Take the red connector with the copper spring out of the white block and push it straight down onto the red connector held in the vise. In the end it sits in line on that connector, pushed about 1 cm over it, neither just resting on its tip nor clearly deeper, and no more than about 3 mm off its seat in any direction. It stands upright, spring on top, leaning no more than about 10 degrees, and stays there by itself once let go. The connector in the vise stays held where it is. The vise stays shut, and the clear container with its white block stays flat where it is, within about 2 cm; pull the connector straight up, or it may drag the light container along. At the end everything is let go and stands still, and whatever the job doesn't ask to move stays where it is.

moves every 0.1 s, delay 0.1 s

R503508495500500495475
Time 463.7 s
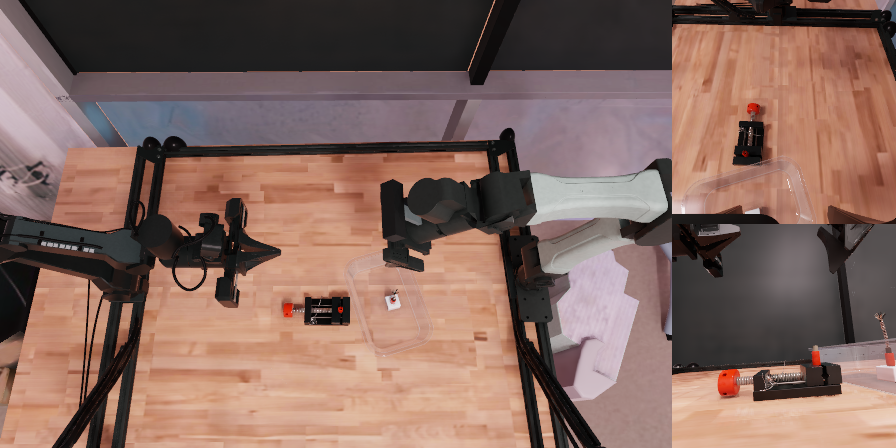C568 R525715324430571501499499600073

R506516489500500489475
R511533480500500479486
R517550474500501469507
R522563475500502463500
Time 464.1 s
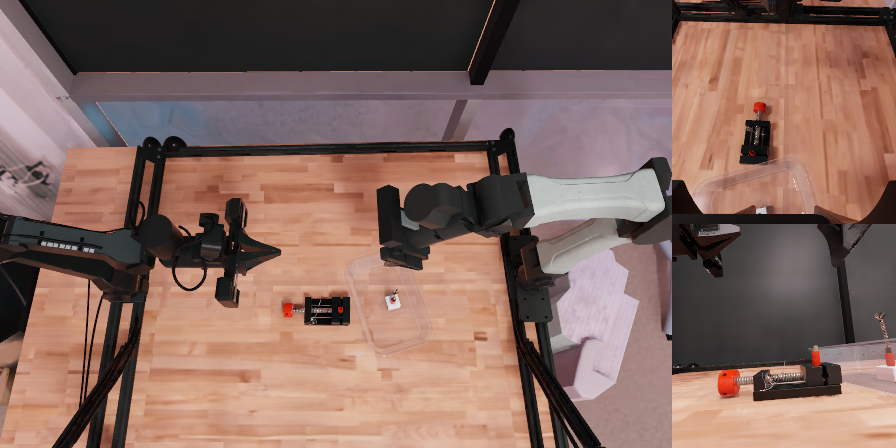C568 R524717319436577497497501600048

R527565480501503462500
R526553487502504467500
R523543490502503472500
R519532493502502478500
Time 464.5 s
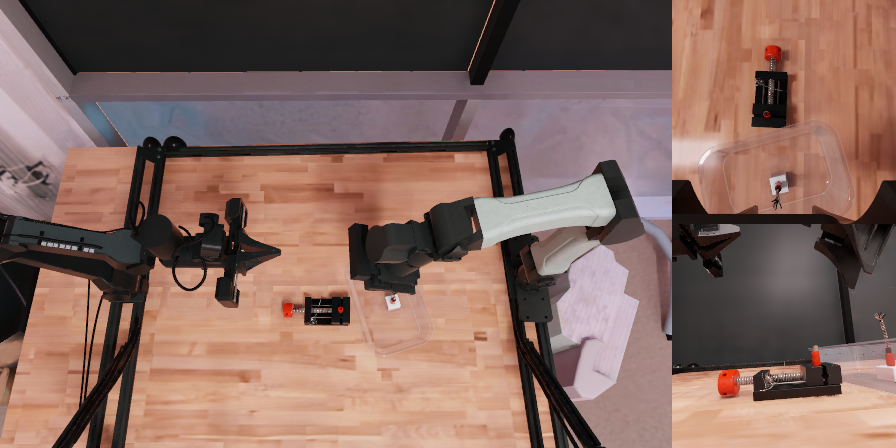C568 R528733313462593497498502600046

R516525495502502482500
R514518496502501487500
R513513497501501490500
R512511498501500492500
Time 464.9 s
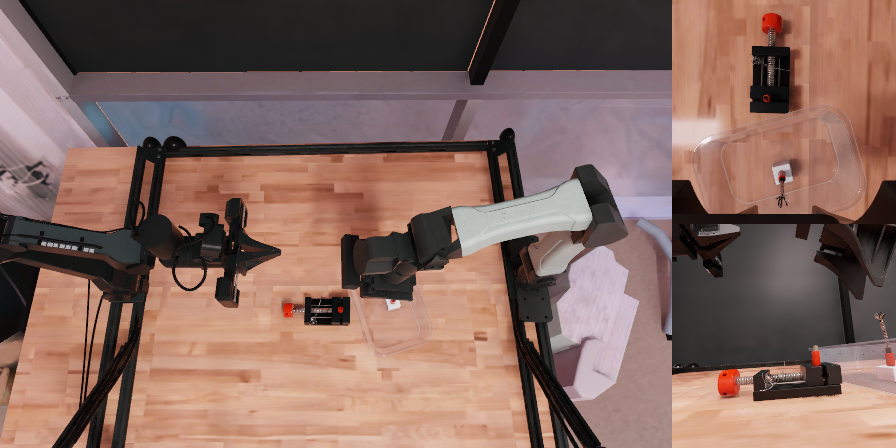C568 R529737312470595498500502600046

R511510499501500492500
R511510499501500492500
R511510499501500492500
R509509499501500493500
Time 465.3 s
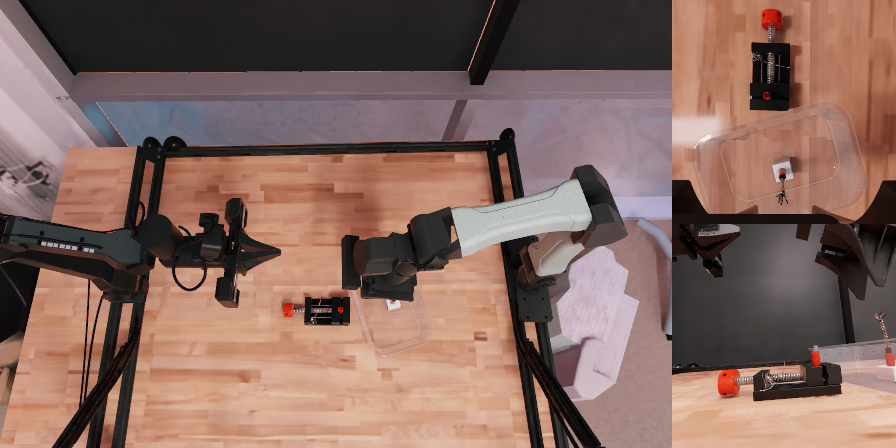C568 R530738312473596498500502600046

R506507499501500495500
R503503499
hold
hold
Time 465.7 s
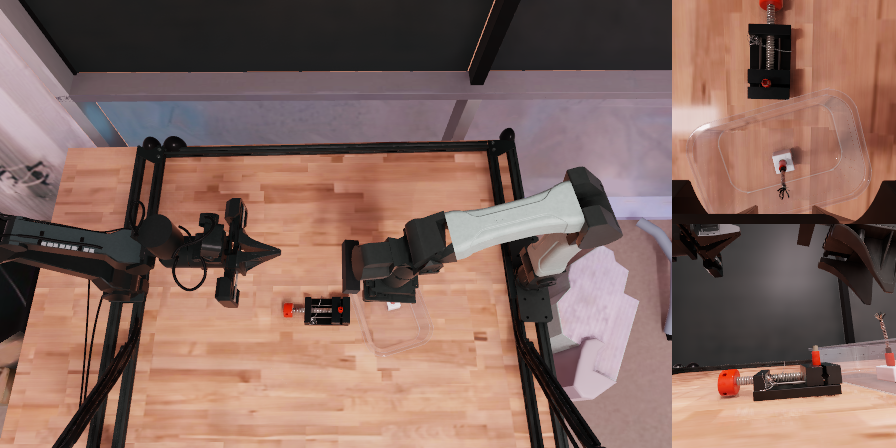C568 R532740311478597499500501600046

hold
R498499500
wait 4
R500511499500500500488
R501521499500500500488
R501534499500500501495
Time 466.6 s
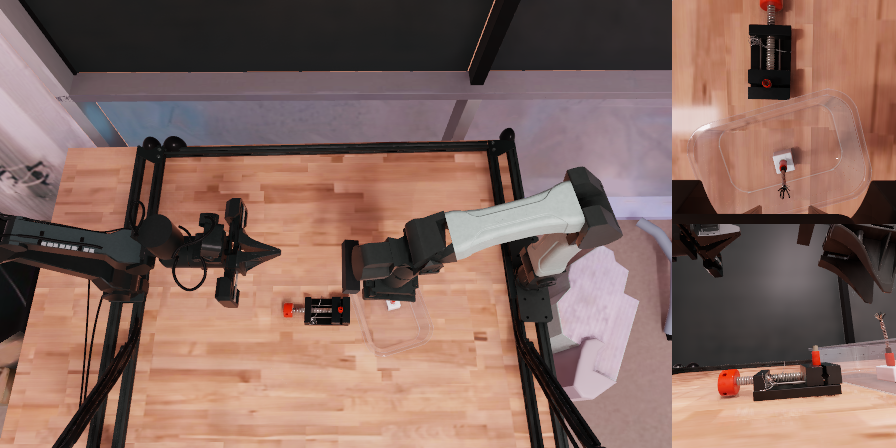C568 R532740311477597499500501600028

R502545499500500500507
R499544499
R494538498500500503500
R492527498499500505500
